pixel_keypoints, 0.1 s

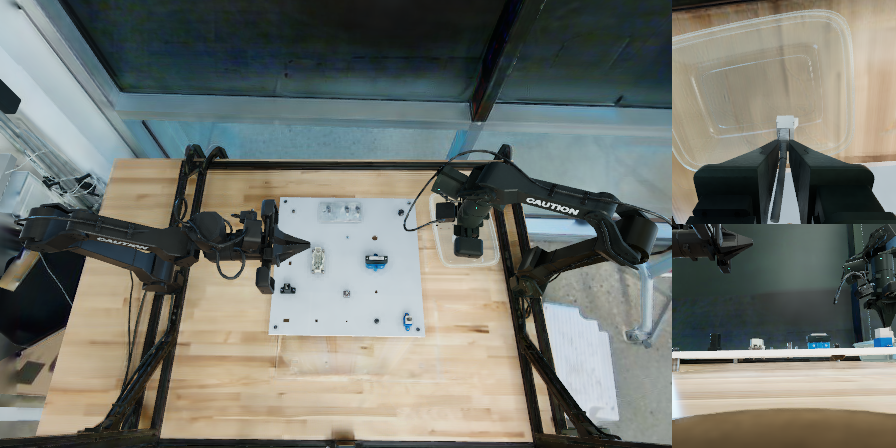R 312 17 1008, 1 41 91, -12 91 -40, 8. Camera 1031, 0 -43 -91

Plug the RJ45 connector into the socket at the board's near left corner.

R633493486619517487620528490
